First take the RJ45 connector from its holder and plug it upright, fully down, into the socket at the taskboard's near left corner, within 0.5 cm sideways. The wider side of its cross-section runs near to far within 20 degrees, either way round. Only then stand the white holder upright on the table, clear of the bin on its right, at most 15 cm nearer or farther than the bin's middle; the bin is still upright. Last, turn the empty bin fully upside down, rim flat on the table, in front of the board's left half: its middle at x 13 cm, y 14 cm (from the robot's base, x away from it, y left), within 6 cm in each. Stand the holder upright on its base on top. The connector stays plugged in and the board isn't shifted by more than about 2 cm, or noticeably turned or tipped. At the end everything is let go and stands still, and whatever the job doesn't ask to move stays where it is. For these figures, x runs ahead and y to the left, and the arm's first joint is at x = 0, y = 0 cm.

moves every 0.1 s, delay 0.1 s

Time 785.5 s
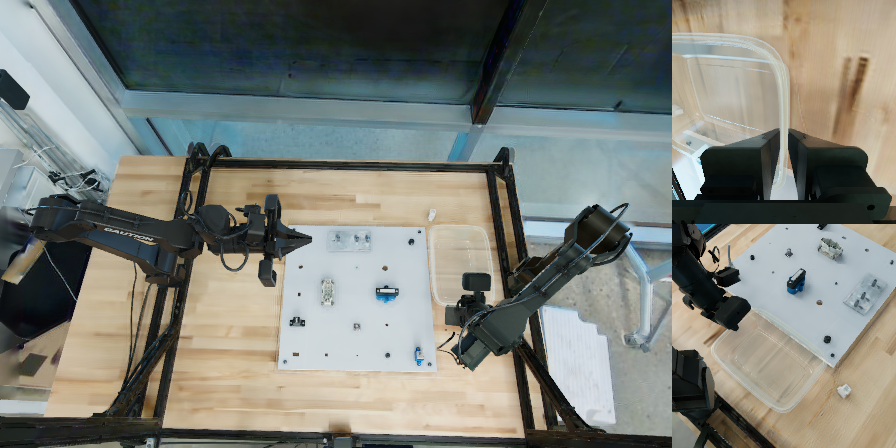C565 R580755313494588546496546411007

R500500500500500500495
R501494498497500500495
R502488495495500500495
R504475489489500500495
R506466485484499500495
R504477490489499501495
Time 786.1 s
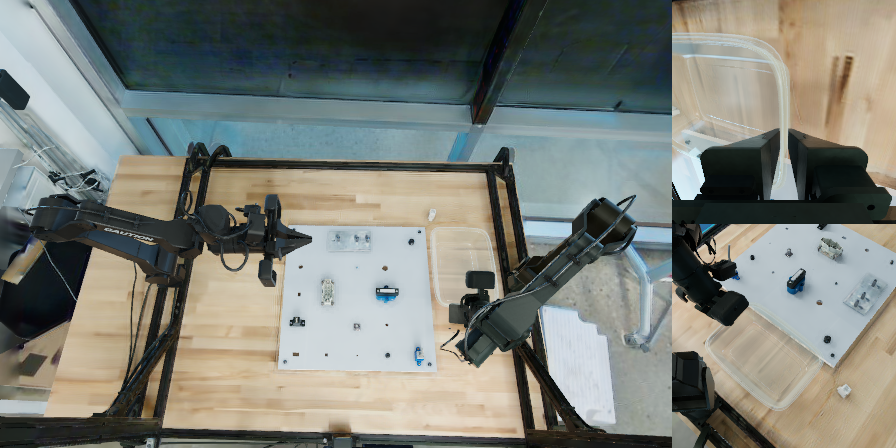C565 R581749310493593536496536407007

R502493497496500500495
hold
hold
hold
hold
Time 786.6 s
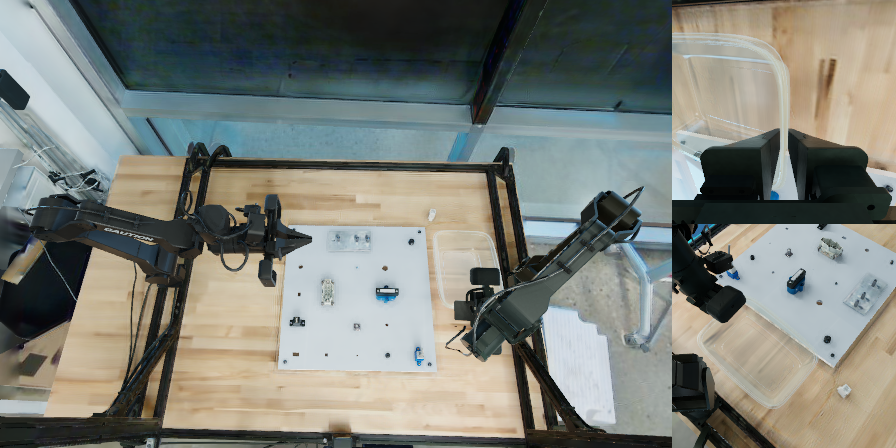C565 R582745308493595530496530405007

R502488492493499500495
R505475483485499500495
R507470480481500500495
R507472480480500500495
R506473481481500500495
R506474479480499500495
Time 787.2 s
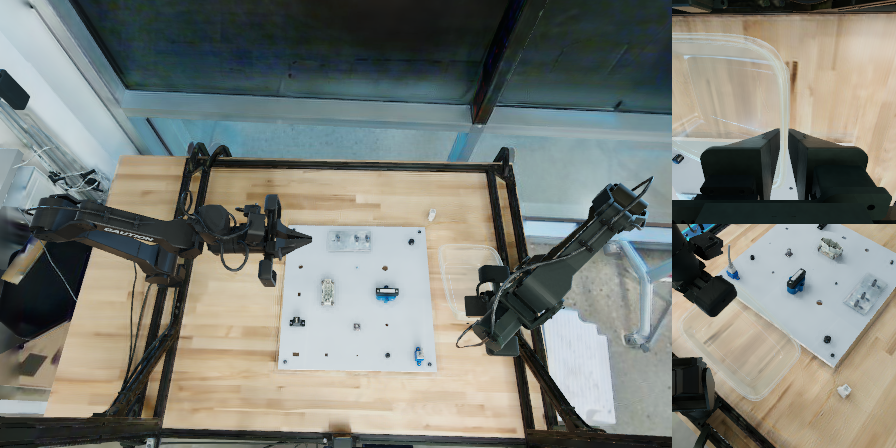C565 R584733300492600504496504400007

R505477480481499500495
R502479480481500500495
R500480480481500500495
R500481480480500500495
R500483481480500500495
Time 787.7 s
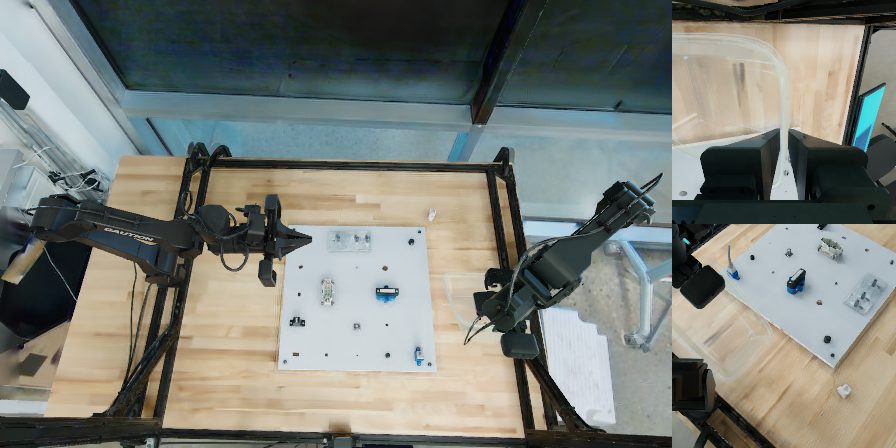C565 R585722290491595471496471404007

R500485482481500500495
R500487484481499500495
R500488486481499500495
R500488486480500500495
R501488487480500501495
